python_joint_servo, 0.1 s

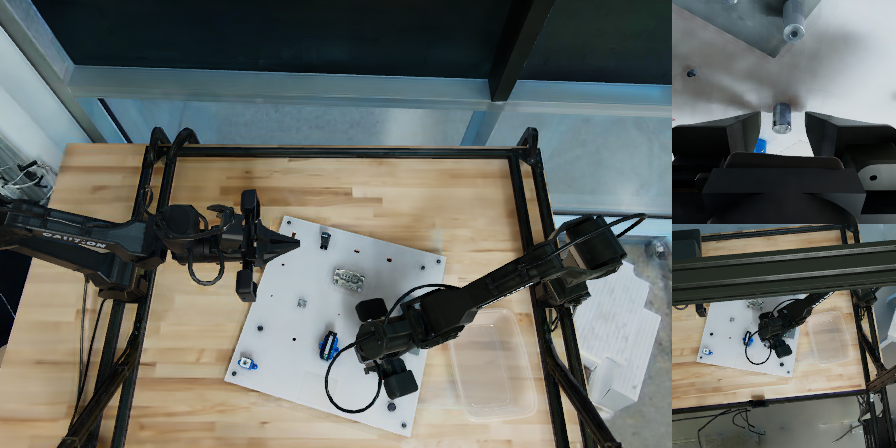R joints 19 107 63 -17 0 0, 407 139 45, 47 15 -87, -32 95 0, 37. Camera 473 300 1024, 0 -42 -91, -100 0 0
arm.servo_j([0.330, 1.867, 1.094, -0.290, 0.001, 0.002])
arm.gripper.move(0.037)

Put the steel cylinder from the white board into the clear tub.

arm.servo_j([0.332, 1.867, 1.094, -0.290, 0.006, 0.002])
arm.gripper.move(0.000)
